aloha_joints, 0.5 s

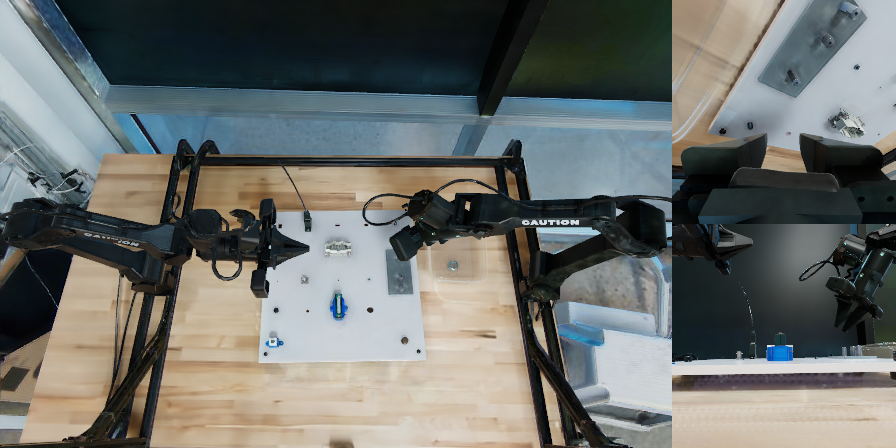R joints -15 76 48 -29 7 38, 314 -106 111, 47 -25 -85, 76 60 24, 31. Camera 474 299 1033, 1 -43 -90, -100 0 -1
[-0.265, 1.334, 0.839, -0.508, 0.123, 0.662, 0.39]

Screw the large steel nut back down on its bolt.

[-0.258, 1.235, 0.870, -0.884, 0.113, 0.982, 0.47]
